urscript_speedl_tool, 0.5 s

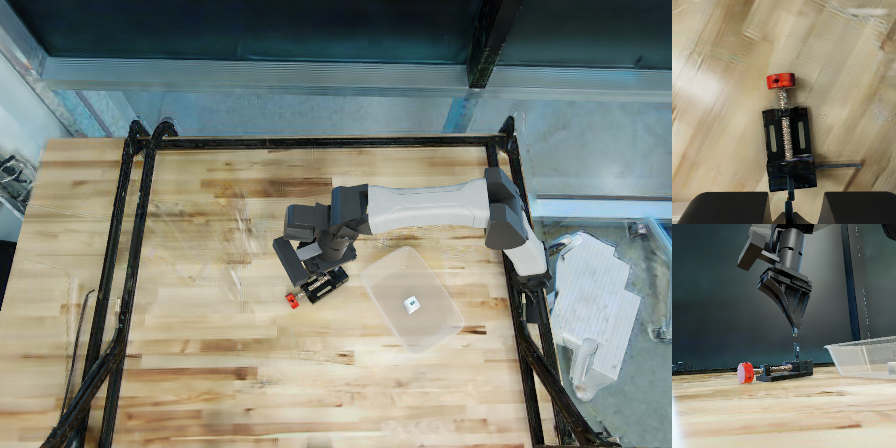R 14 967 333, -21 97 -11, -48 0 88, 5. Camera 1080, 1 92 39, 100 -1 0

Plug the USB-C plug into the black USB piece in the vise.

speedl(in_tool([-0.010, 0.004, 0.011, 0.02, -0.03, 0.03]), a=5)
rq_move(255)
